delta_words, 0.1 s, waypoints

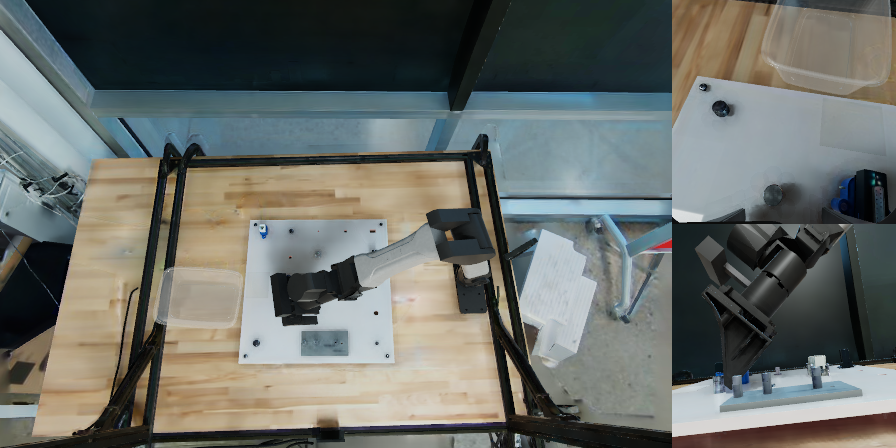R -101 1047 201, -69 72 -11, -18 -2 98, 65. Camera 1094, 0 93 38, 100 0 0

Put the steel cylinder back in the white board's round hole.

R right 12 up 66 near 4 tipnear 2 ccw 1 tipleft 3 open 9
